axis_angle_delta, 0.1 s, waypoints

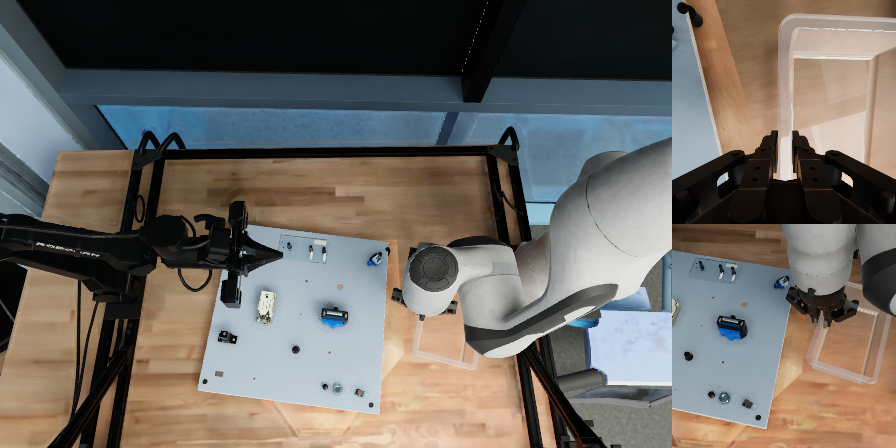R 258 70 87, -13 -6 -99, -96 26 11, 12. Camera 450 305 1070, -1 -40 -92, -100 0 1

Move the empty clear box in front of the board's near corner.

position: -0.1 -6.4 0.0; rotation: -0.01 0.42 0.91 4.0; gripper: 0.0
